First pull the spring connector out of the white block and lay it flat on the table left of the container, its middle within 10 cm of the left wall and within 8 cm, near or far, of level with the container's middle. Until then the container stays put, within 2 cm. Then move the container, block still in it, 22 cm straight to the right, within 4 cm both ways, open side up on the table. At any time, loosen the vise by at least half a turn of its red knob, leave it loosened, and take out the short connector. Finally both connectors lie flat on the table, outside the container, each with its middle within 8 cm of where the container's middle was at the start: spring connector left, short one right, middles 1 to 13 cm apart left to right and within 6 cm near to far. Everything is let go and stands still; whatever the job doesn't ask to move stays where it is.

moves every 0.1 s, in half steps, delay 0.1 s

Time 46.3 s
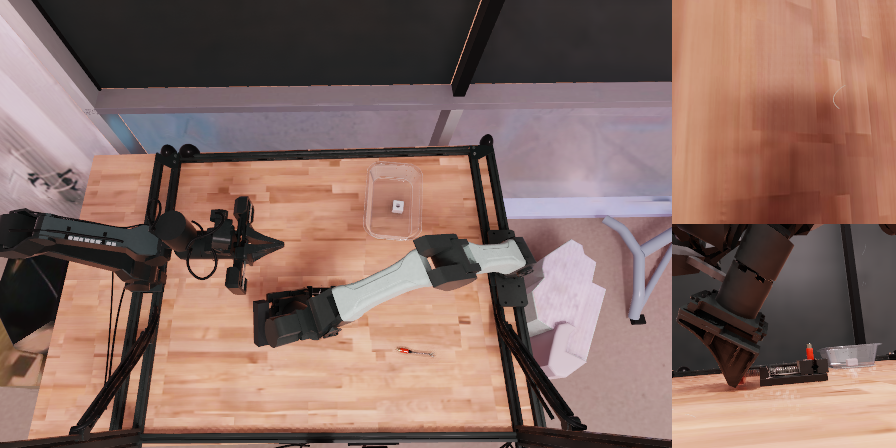C567 R476766307444570544498446584041

R509492506518498494500
R509492506516498493500
R509492506516498493500
R509492506514498493500
R509492506511498494500
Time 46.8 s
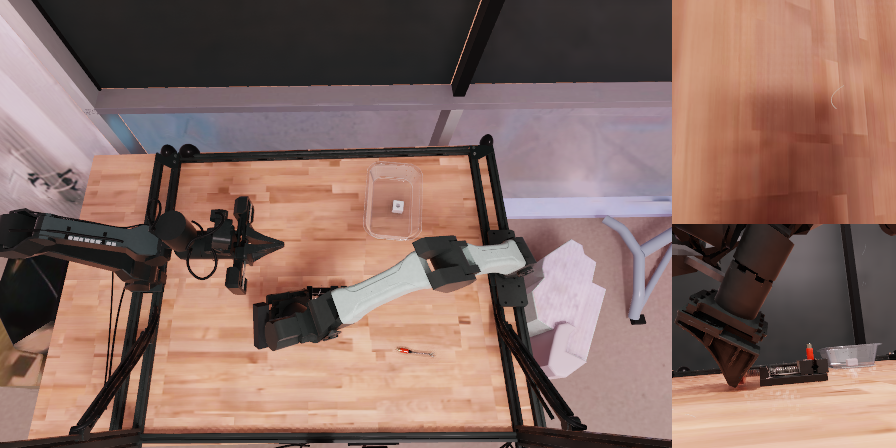C567 R476766307444569546497443582041

R509494506509500496500
R507494506507500497500
R502494500
R498494498
R495496495
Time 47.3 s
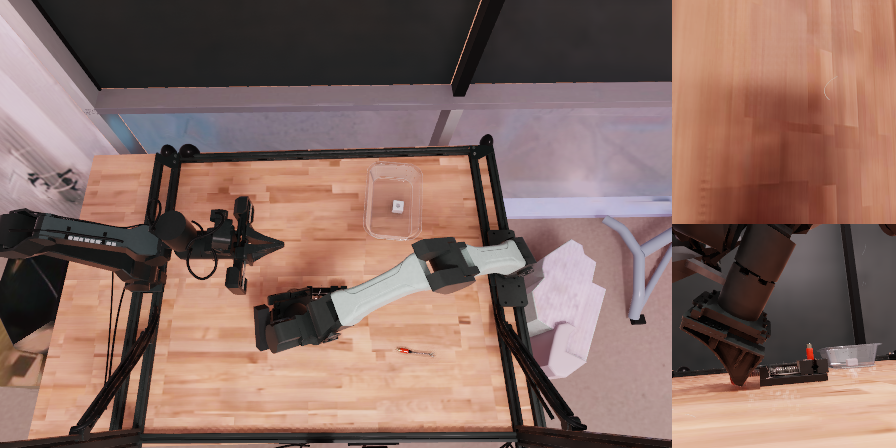C567 R478766309446568549495439579041

R493496494
R493496492
R495496495
R495496495
R497498497
R497498497
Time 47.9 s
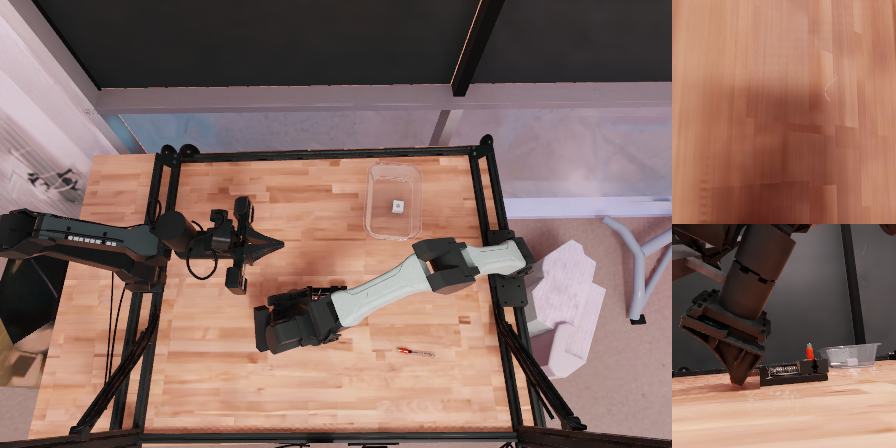C567 R478766309446568549495439579041

R497498497
R497498497498500502476
R496498499498500502476
R496498499498500502487
R496496499498500502489
R496496499498500502489
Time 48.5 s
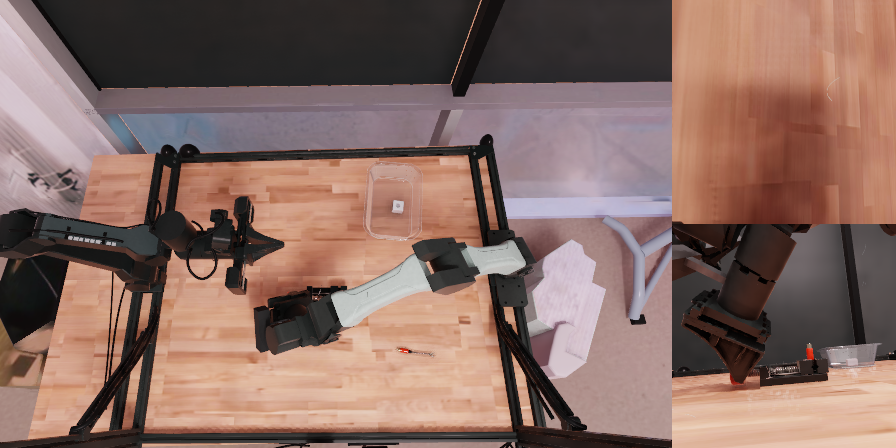C567 R478766308446569548495440580029

R496496499498500502489
R495500493484498501490
R495504485471496500490
R496504481455496499490
R497502477441494500490
R497502477431494499490
R497500475429492499490
R499500475431492499490
R499498475431492499490
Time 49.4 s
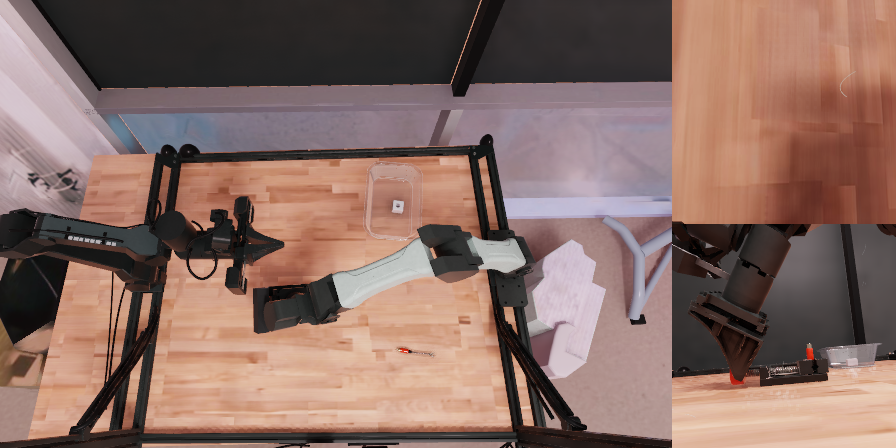C567 R477766308448581527495466594029

R499498475433492500490
R501496476433492500490
R501496476434492502490
R501494478434492502490
R501494478434494502490
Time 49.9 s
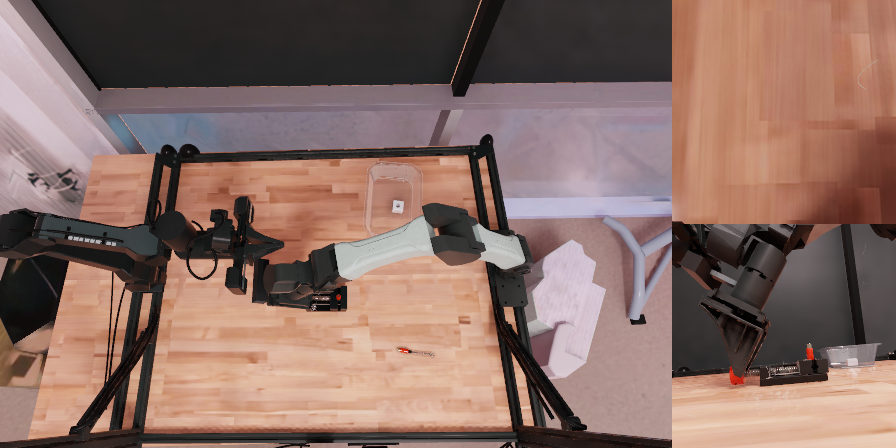C567 R477765308449586497496501600029

R503492478436494503490
R503492478436494503490
R502492480438494503490
R501492484442496502490
R501494488446496503490
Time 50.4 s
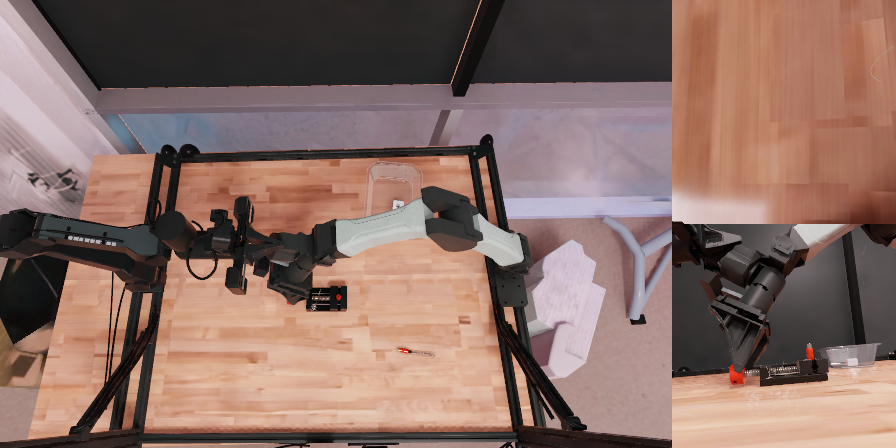C567 R477765307449580469496533594029

R500496492458498503490
R497498497469500504490
R498500498479500504514
R498500498485500503513
R497498497487500503511
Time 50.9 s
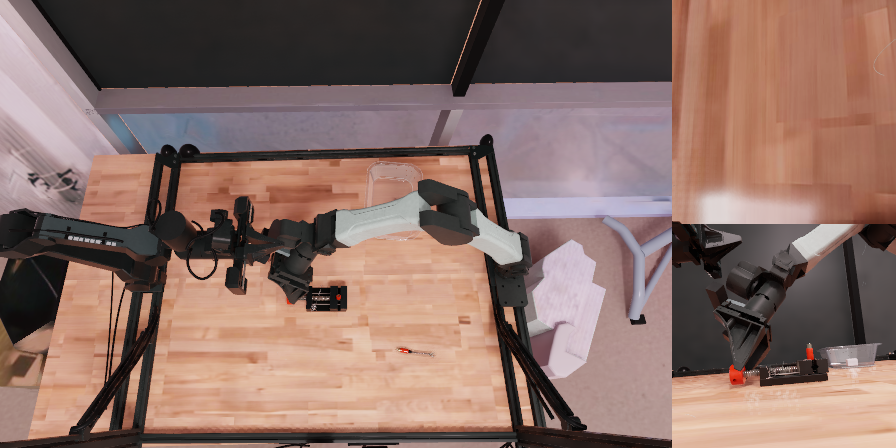C567 R476764307447574457495547588043

R504504499490500500500
R510508500493500496500
R510508500493500496500
R510508500493500496500
R514496511501502496500
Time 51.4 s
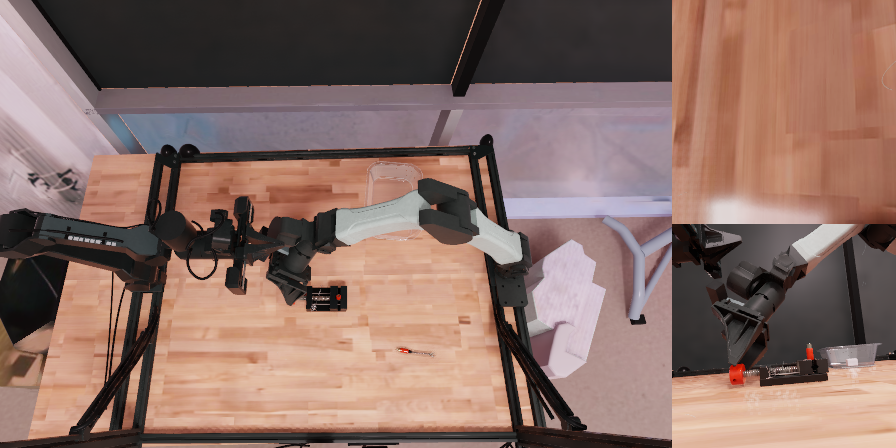C567 R476763307447572455494550587040

R520484521511504496500
R533462526515512505500
R549440529519520516500
R557416529522526531500
R546400524521530545500
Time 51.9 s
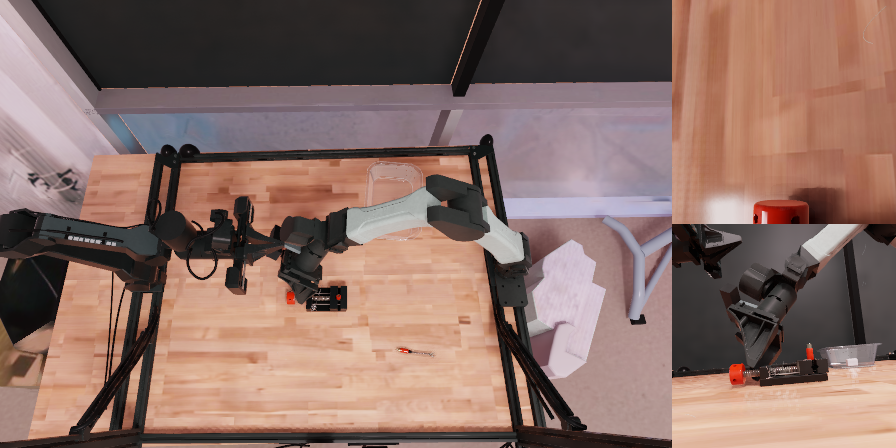C567 R487761311441572463499545589041

R550404513520526549500
R541414511523522554500
R537422508534512552500
R539428510543502548500
R545434512548498543492
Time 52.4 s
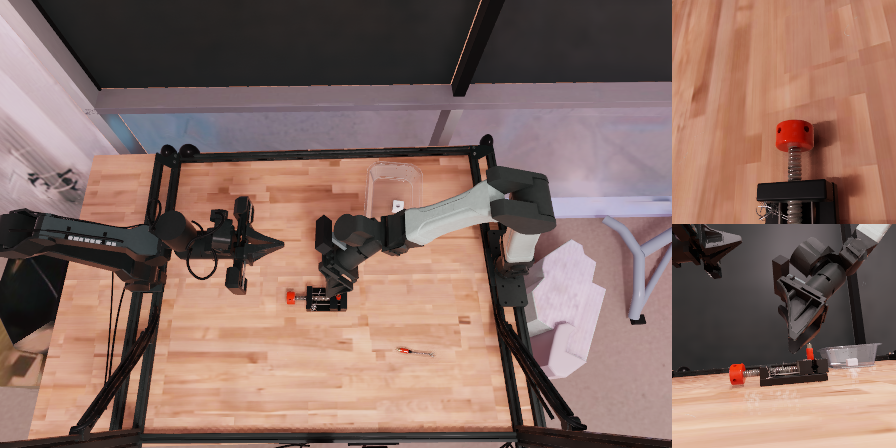C567 R501754310426562473496536593041

R552444513553496538492
R556456514552498534494
R554464516547498528500
R543468517542500523500
R533470517537502520500
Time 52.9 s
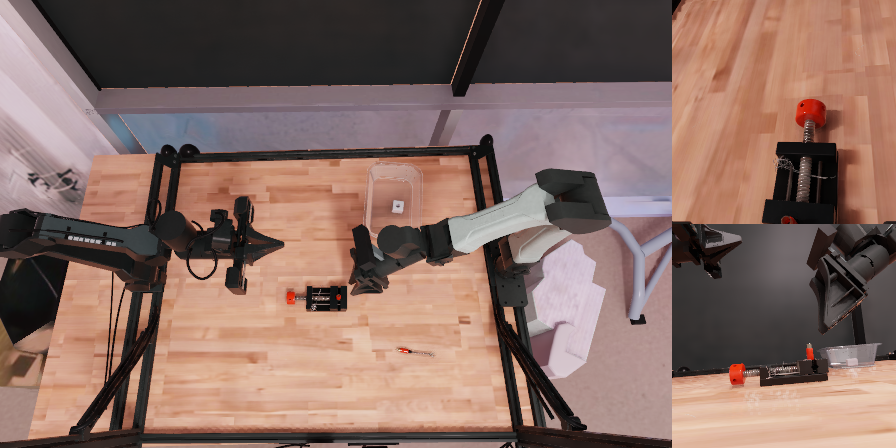C567 R515749310418554481486513598029

R525472516531502519500
R522476513525502516500
R519478514522502513500
R516478512520502512500
R512480511518502510500
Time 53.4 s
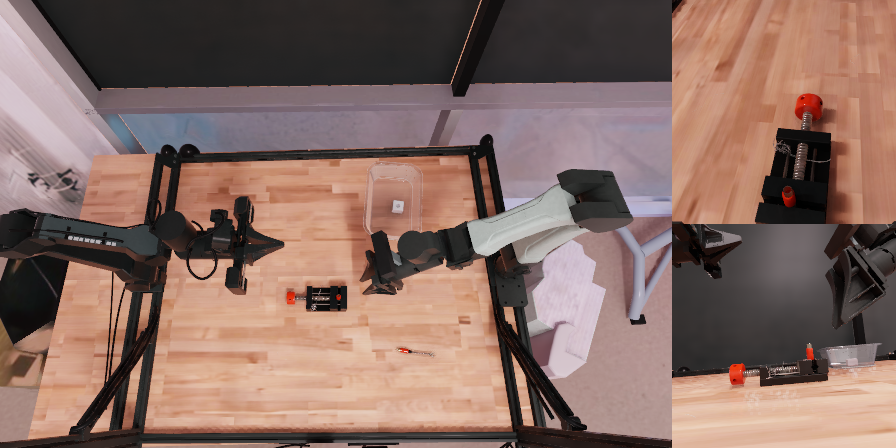C567 R520748310415550484483502599029

R510482508516502510500
R511482504514502509500
R516484503512502509500
R511484504512502509500
R504482509510504508500
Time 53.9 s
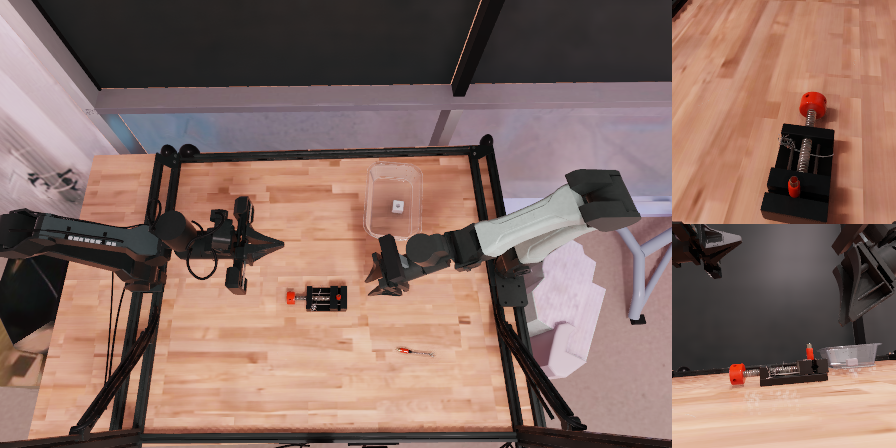C567 R522747309414549484481500598029

R499484512511504506500
R497484512511504506500
R498484510511504506500
R498484510511504506500
R498486510509504506500
R500490508505502503500
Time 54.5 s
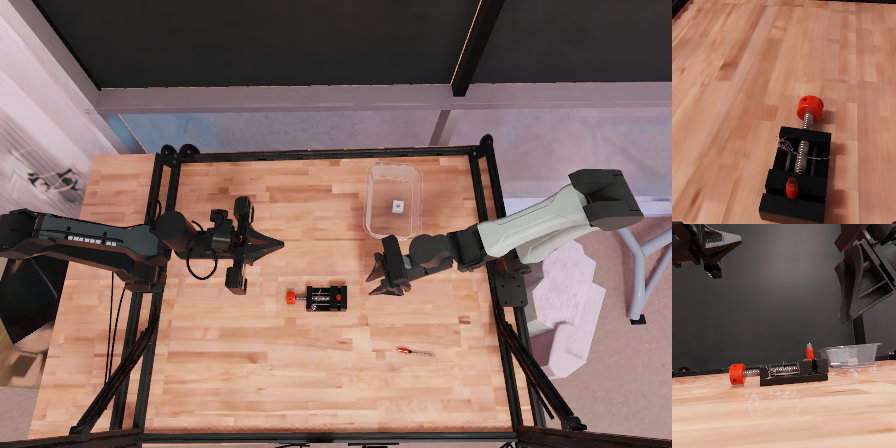C567 R522746310413547486482496598029

R501498504
hold
R502504500
R502504498
R502504498
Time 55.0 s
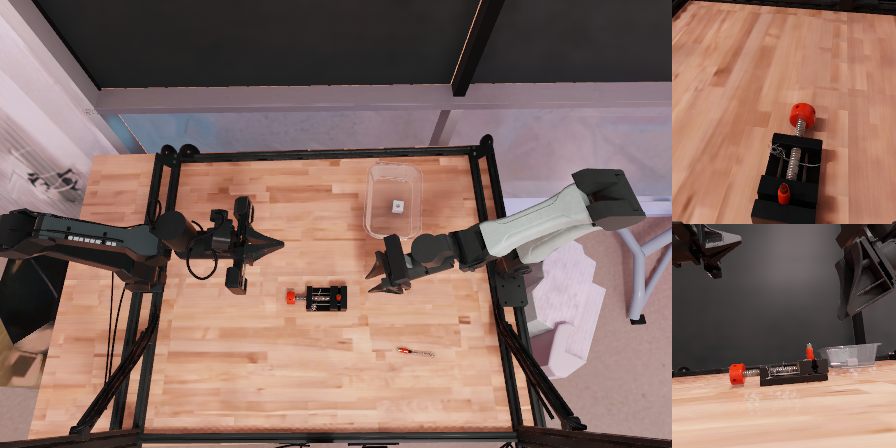C567 R522745311412546488483494598029

R502504498
R502504498
R502504498
R502504498
R502504498
R489514496
R475522493
R453536488
R434534486
R434504486497500512500
R426486484496500520500
R426476484495500522500
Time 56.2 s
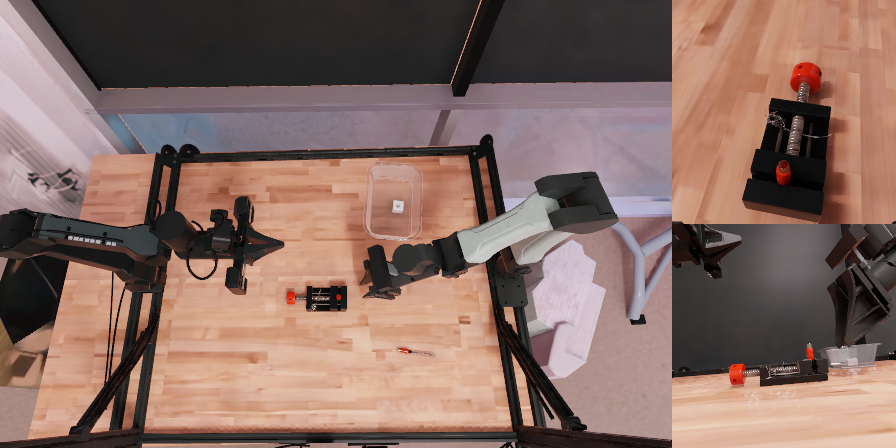C567 R518757310417554489483494598029

R428484485496500520500
R437492487497500516500
R445490488497500516500
R450488487497500516500
R453486488497500514500
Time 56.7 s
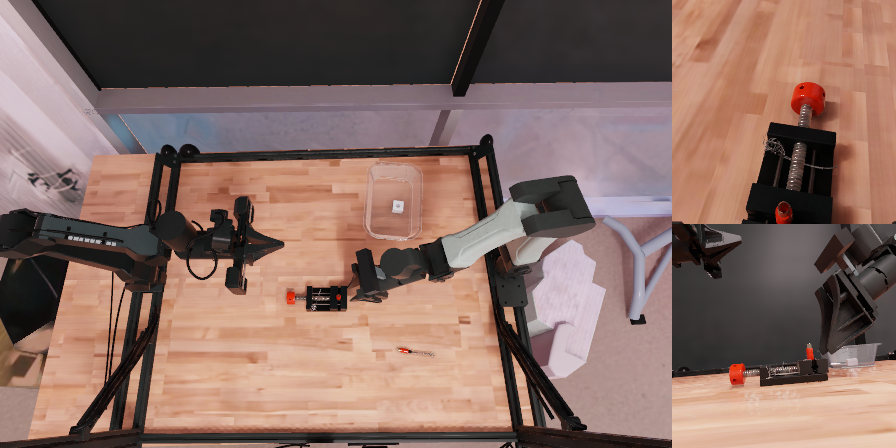C567 R511760309416552489483494598029

R455486488497500514500
R457488491497500514500
R461488492497500512500
R467490493498500510500
R471492494498500508500
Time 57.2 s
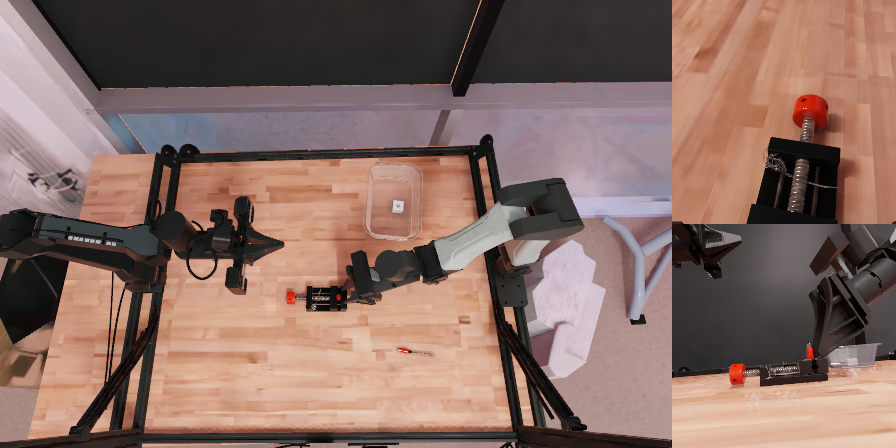C567 R508761308414550488483494598029

R473492494498500508500
R477492495498500508500
R477492495498500508500
R478492495498500508500
R478492495498500508500
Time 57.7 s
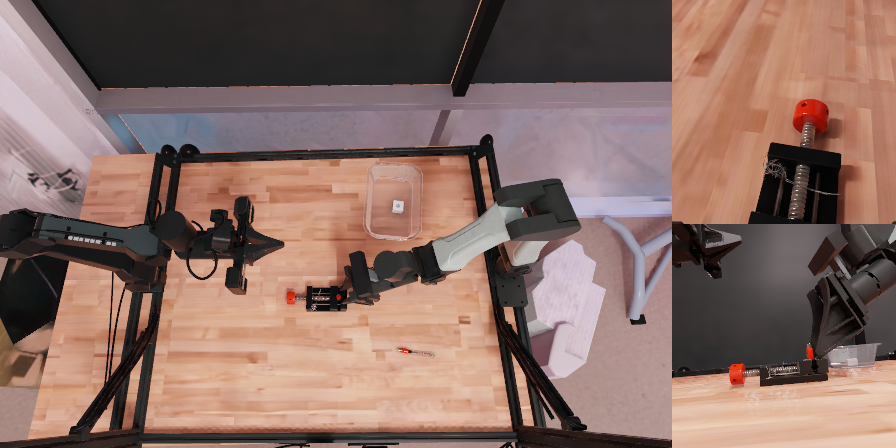C567 R506761307414549488483494598029

R482492496
R488494497
R492494498
R496494499
R496494499
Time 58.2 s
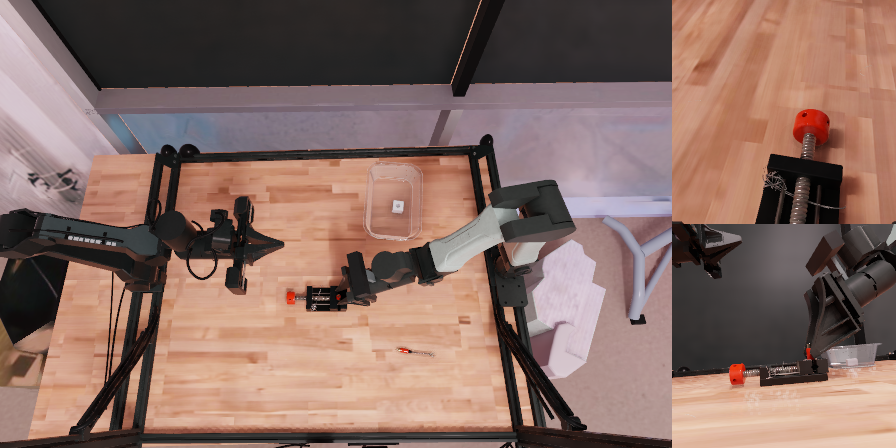C567 R505760307413547488483494598029

R498496500
hold
hold
hold
R502500500500500498471
R502500500500500498471
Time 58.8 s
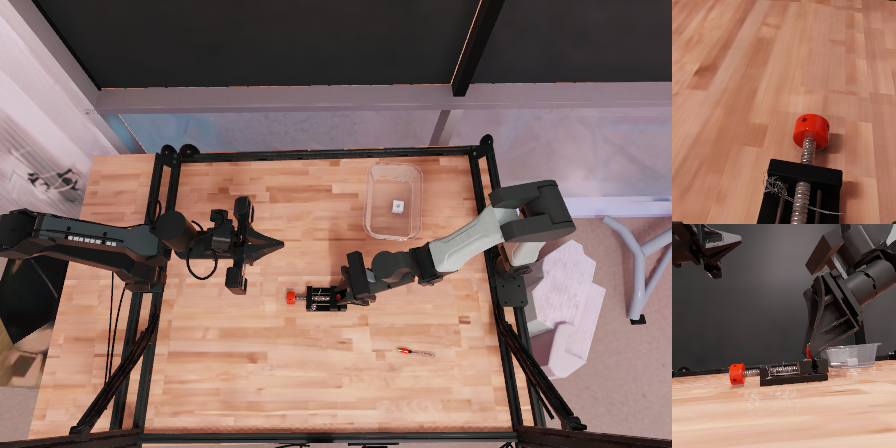C567 R504760307412547488483494598016

R502500500500500498484
R502500500500500498493
R502500500500500498493
R502500500500500498493
R502490500
R502480500
R502458500
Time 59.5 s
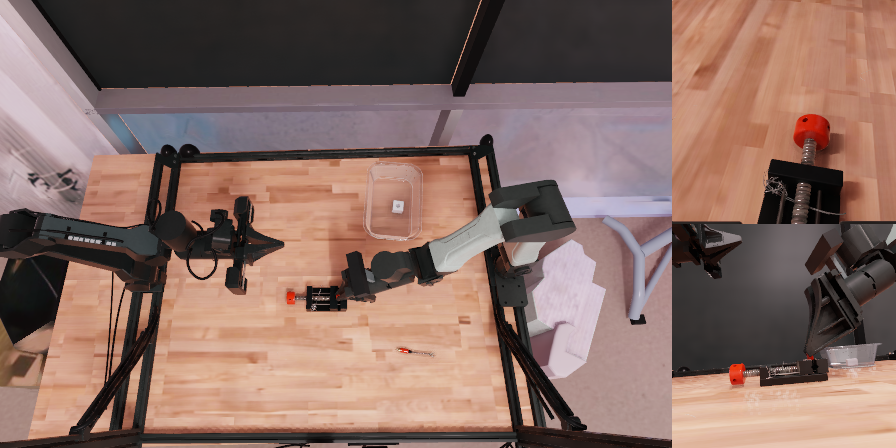C567 R504760307413548488483494598008

R502436500
R502430500
R504434501
R506464501
R514498503
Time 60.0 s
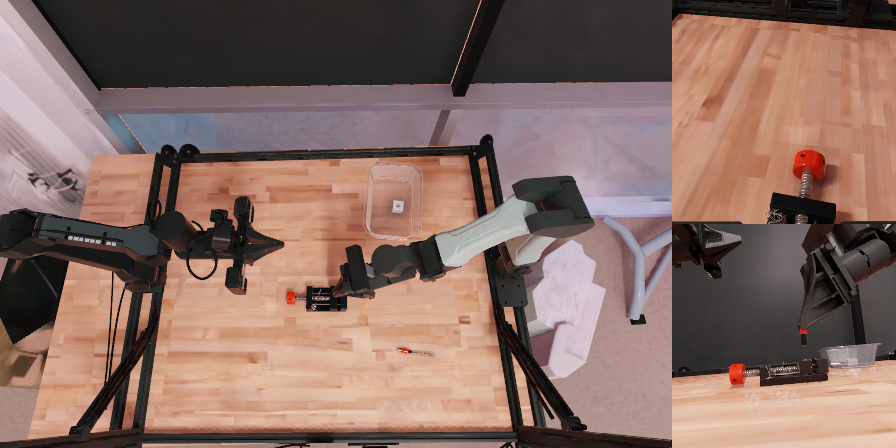C567 R502747307411544488483494598008

R518514504500500492493
R516512501499500494493
R512508501
R512508503
R512506503
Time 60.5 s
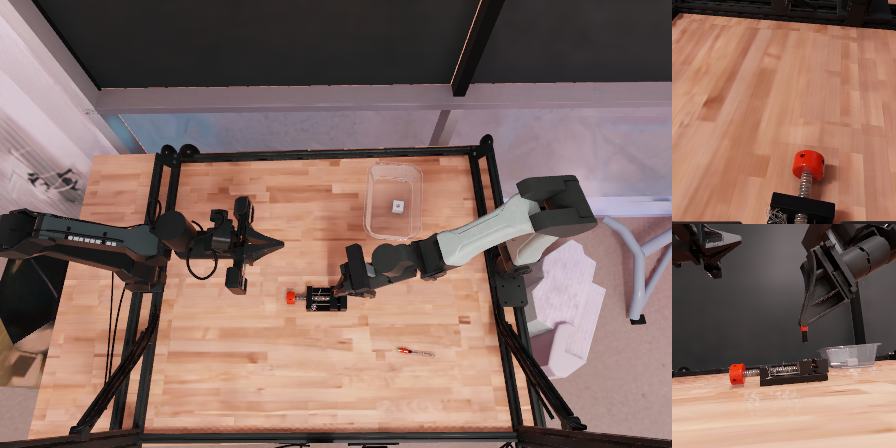C567 R503748307412546488483494598008

R510506502
R508504502
R508506502
R506508501
R504506501
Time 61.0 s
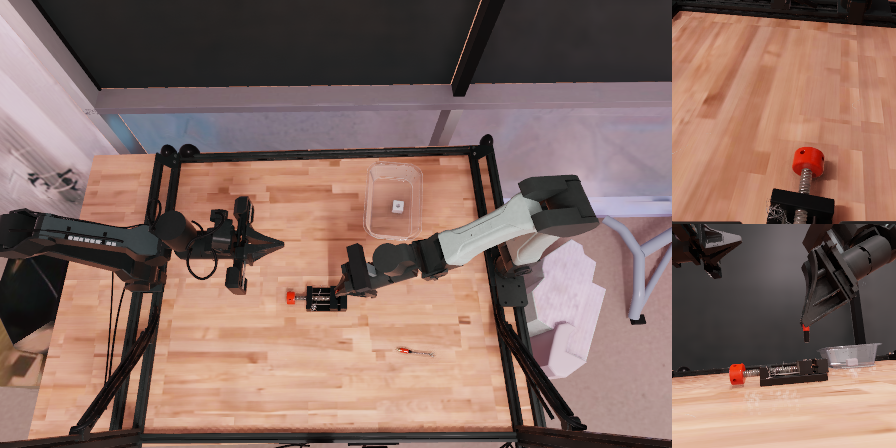C567 R504749307412547488483494598008

hold
hold
hold
R509502504500502490493
R521504509502504482493
R534506513503506468493
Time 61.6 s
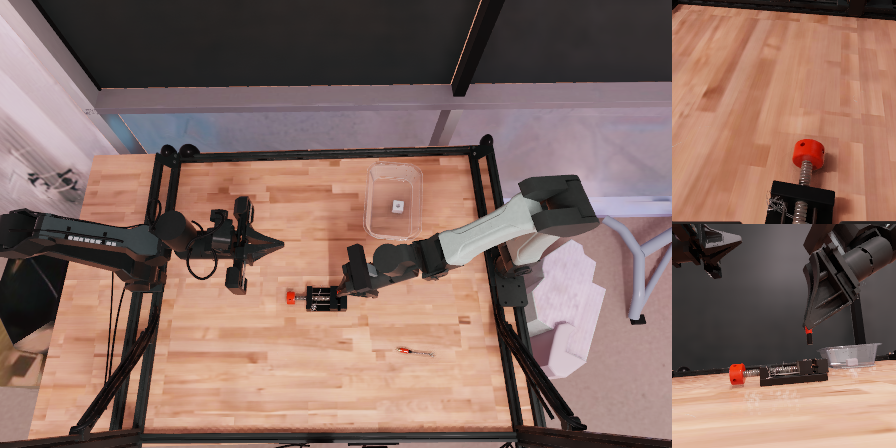C567 R506750307415551488483494598008

R540502515502508460493
R543498517504508454493
R551502521505510450493
R560512527505510446493
R565516532508512442493
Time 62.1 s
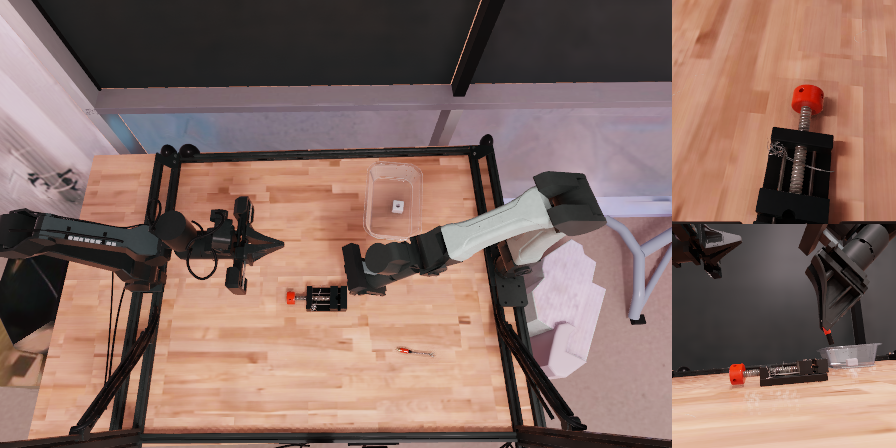C567 R514750309430571491485497599008

R567518533508512442493
R567520531509510440493
R567530531509510439493
R571534532508510436493
R569534531508510436493
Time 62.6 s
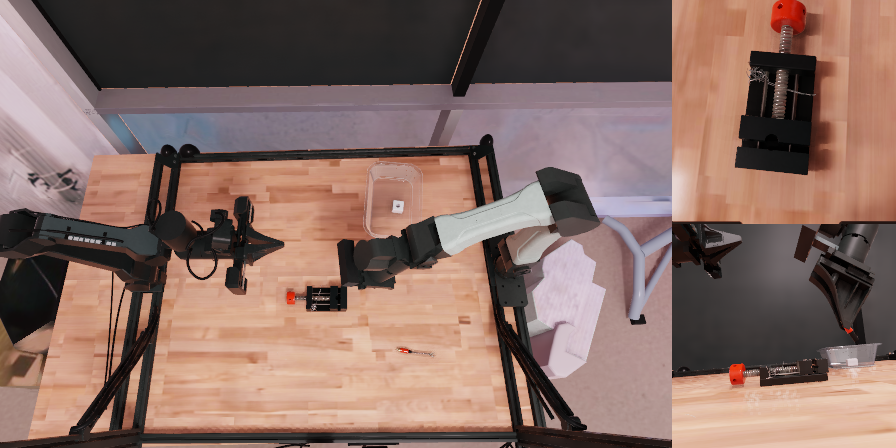C567 R525750313456590497489497599008

R564530528507510438493
R559528523507508440493
R555530520504506442493
R551532519504504442493
R547534518502502441493
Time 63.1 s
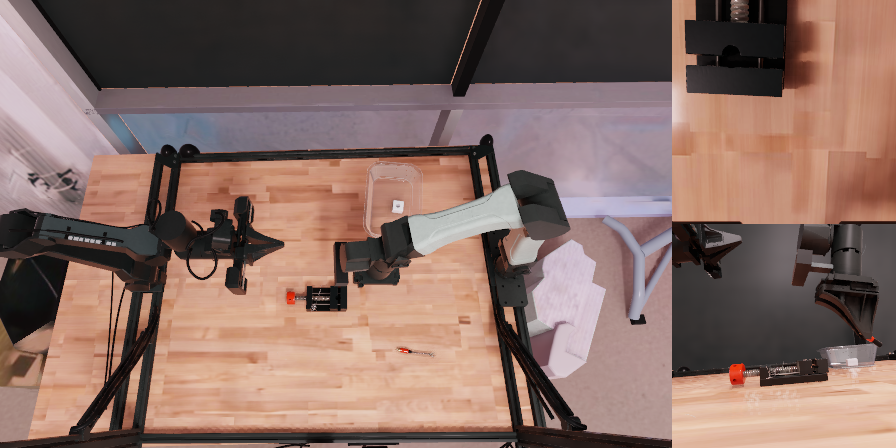C567 R536755317490599503492496600008

R541534517502500441493
R538536514500500443493
R534534513500498445493
R529532510498498451493
R523524507497498458493
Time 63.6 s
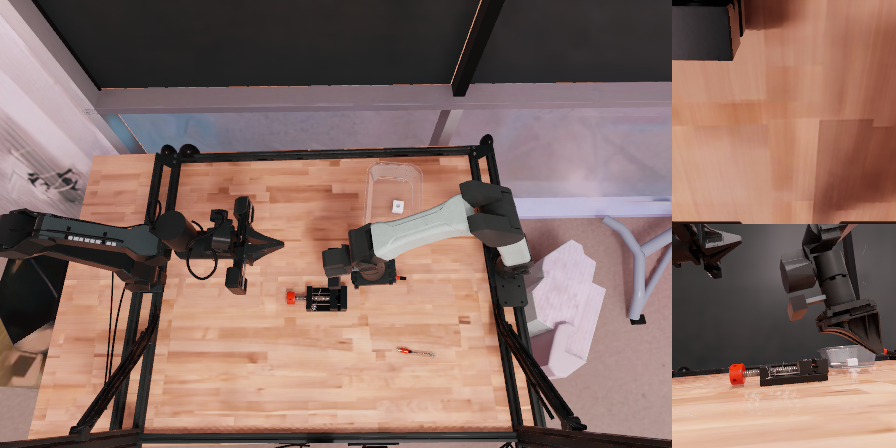C567 R542761320524597506493495600008

R516522503496498472493
R510518502496498483493
R503520503494498489493
R500526502494498491493
R496530501493498492493
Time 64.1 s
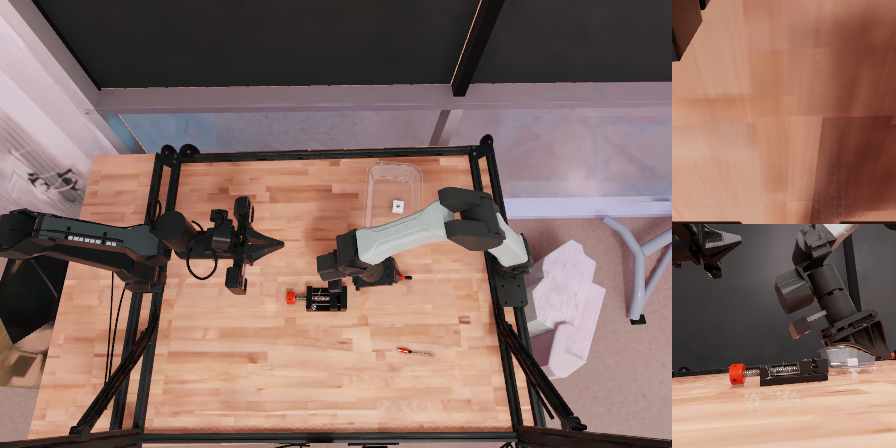C567 R545763320535593507493496600008

R494530501495498495493
R492526500495498497493
R490522500494498499493
R490520500494498499493
R490520500
R490520500
R490520500
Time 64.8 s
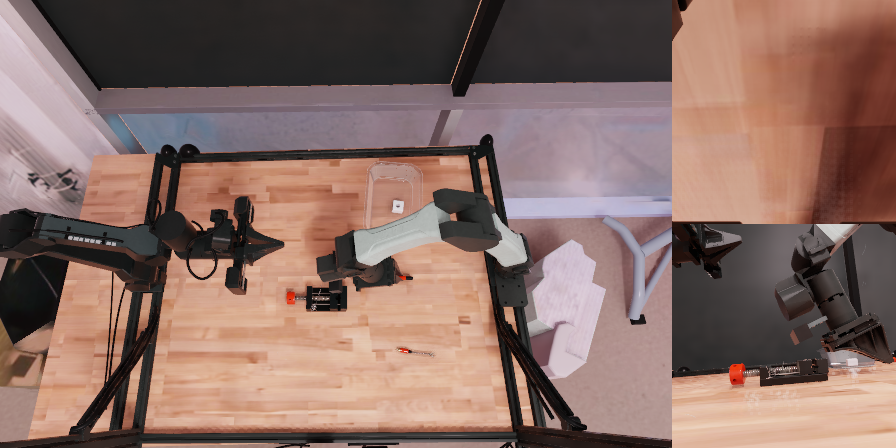C567 R545764320537593507492496600008

R488518499
R486510499
R486504499497500505493
R488502499
R494502501
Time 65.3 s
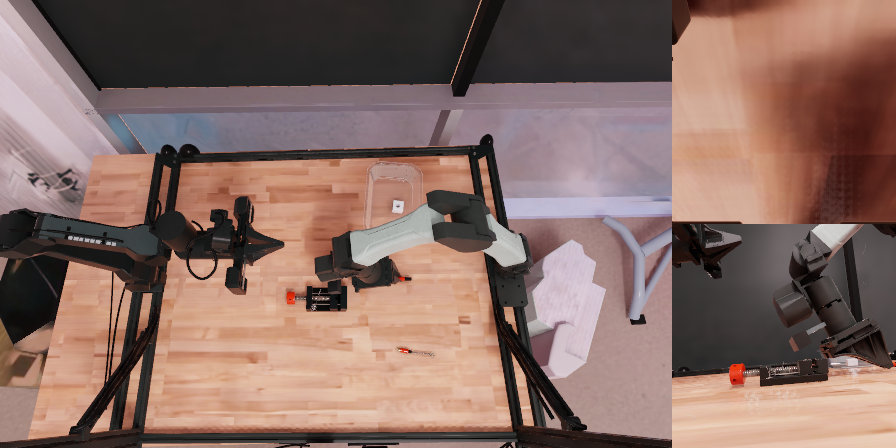C567 R544766320538593504492499600008

hold
hold
hold
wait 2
R500500500502500500517
R500500500502500500517
